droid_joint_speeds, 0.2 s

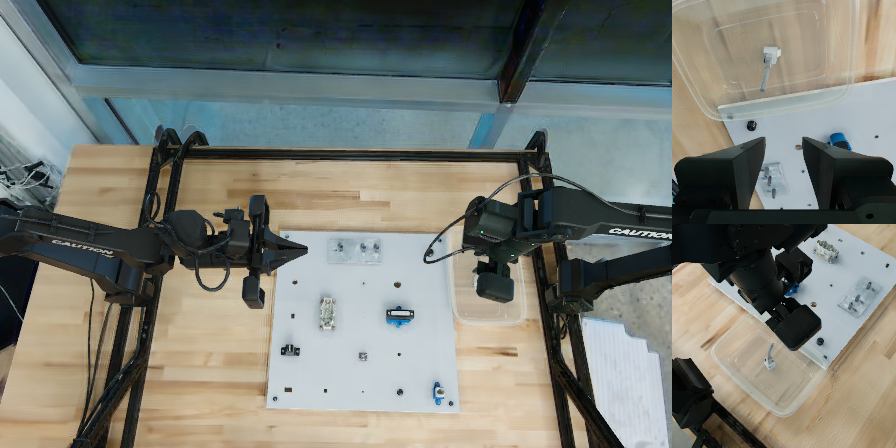R joints -9 64 55 -68 -1 1, 209 -33 164, 23 -3 -97, 18 98 2, 33. Camera 481 294 1052, 1 -41 -91, -100 -2 0

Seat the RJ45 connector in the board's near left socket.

[-0.04, 0.18, 0.00, -0.22, 0.04, -0.01, 0.60]
